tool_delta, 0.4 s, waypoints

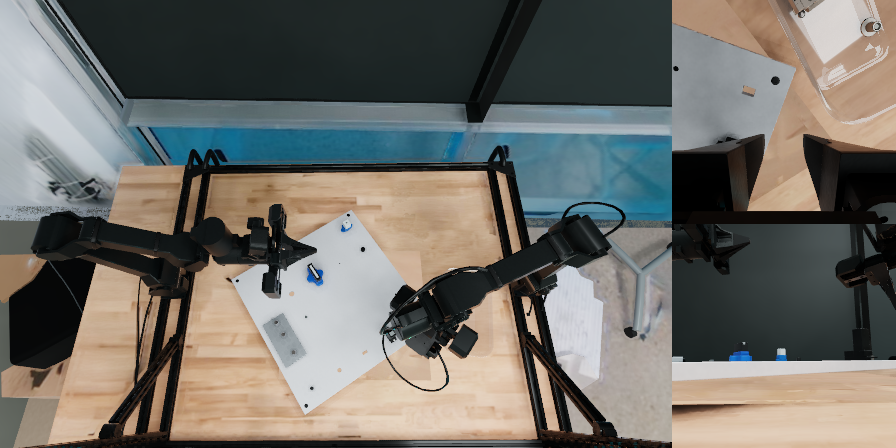R 197 923 170, 1 100 -6, 79 -4 -61, 29. Camera 1028, -1 90 43, 100 1 0

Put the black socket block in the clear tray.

R450442509504504536503
